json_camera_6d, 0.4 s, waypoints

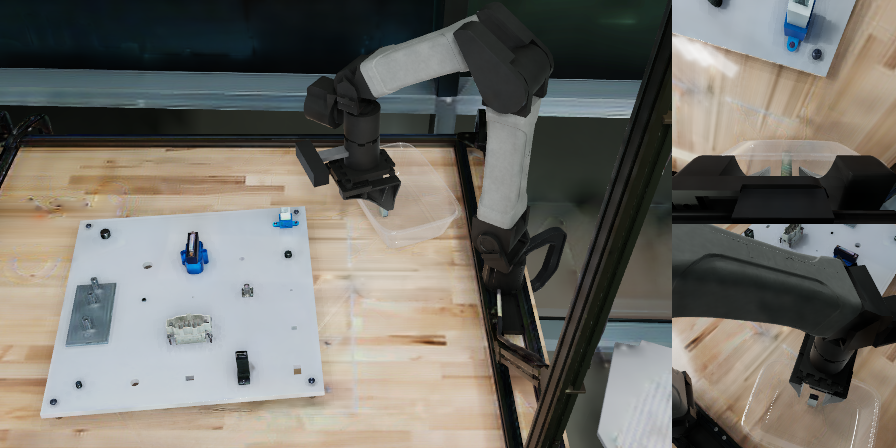R 84 -47 1327, 1 75 66, -35 -62 70, 43. Camera 926, 0 -73 -69
{"arm": {"position": [0.084, -0.047, 1.327], "rotation": [-0.936, 0.244, -0.254, -0.352, -0.618, 0.703], "gripper": 0.043}}

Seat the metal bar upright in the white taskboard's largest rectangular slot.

{"arm": {"position": [0.084, -0.050, 1.327], "rotation": [-0.936, 0.253, -0.245, -0.352, -0.625, 0.697], "gripper": 0.042}}
